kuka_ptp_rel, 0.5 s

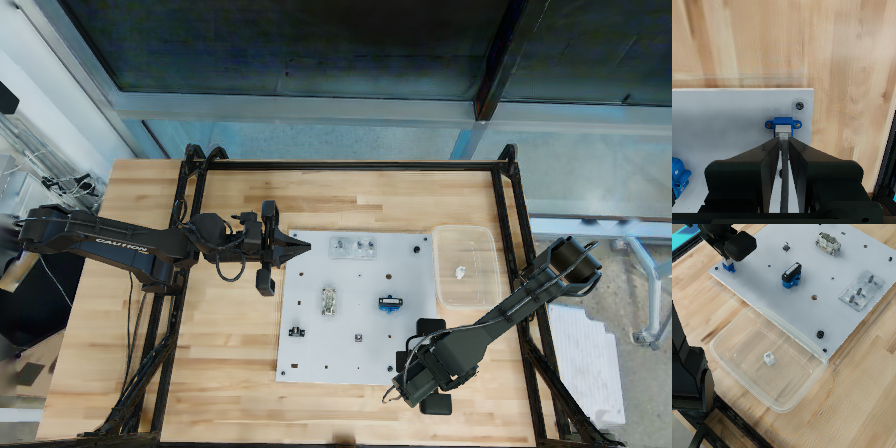R joints 36 107 80 -62 1 38, 280 205 78, 2 0 -100, 2 100 0, 8. Camera 469 298 1038, 2 -42 -91, -100 -2 -1

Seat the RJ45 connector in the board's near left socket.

PTP_REL {A1 -0.25, A2 0.55, A3 0.16, A4 0.25, A5 -0.45, A6 -0.31}
GRIP(25.9)
